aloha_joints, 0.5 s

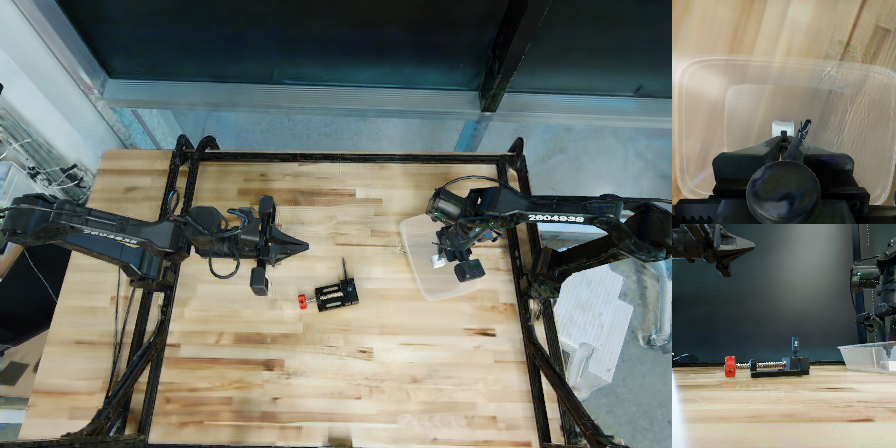R joints -22 75 41 -46 -8 140, 227 -65 62, 22 7 -97, 32 -95 1, 7. Camera 463 302 1029, 2 -41 -91, -100 -3 -1
[-0.387, 1.315, 0.721, -0.794, -0.138, 2.439, 0.08]

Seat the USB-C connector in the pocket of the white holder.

[-0.389, 1.329, 0.697, -0.755, -0.137, 2.437, 0.00]
